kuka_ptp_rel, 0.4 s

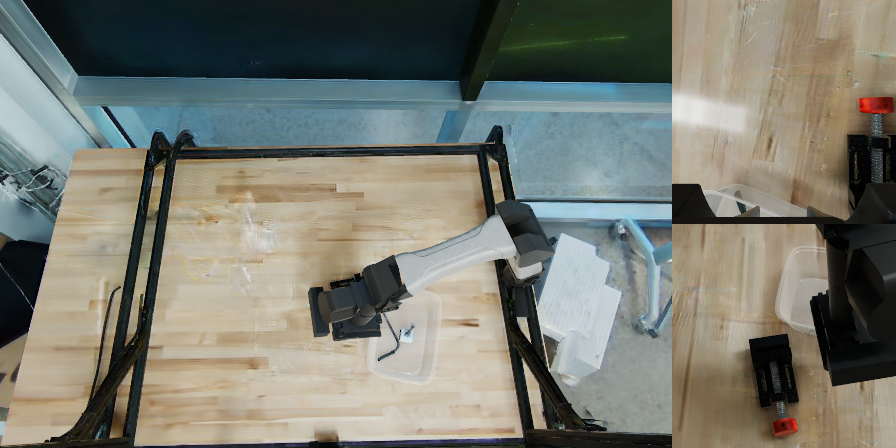R joints 17 113 92 -53 -3 9, 378 128 90, 25 12 -96, 15 -99 -9, 41. Camera 446 319 1074, -1 -40 -92, -100 1 0

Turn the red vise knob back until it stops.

PTP_REL {A1 -10.90, A2 1.28, A3 -2.74, A4 8.46, A5 -11.78, A6 -5.34}
GRIP(46.9)
